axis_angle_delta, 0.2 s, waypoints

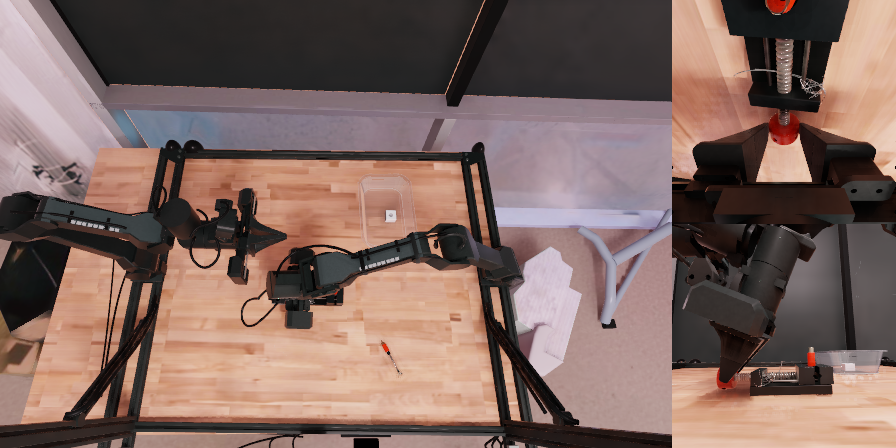R 531 54 27, 37 -13 -92, 1 99 -13, 32. Camera 463 308 1017, -4 -41 -91, -100 0 5

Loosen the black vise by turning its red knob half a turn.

position: 0.0 -0.3 -0.1; rotation: 1.00 0.00 0.01 19.5; gripper: 1.2
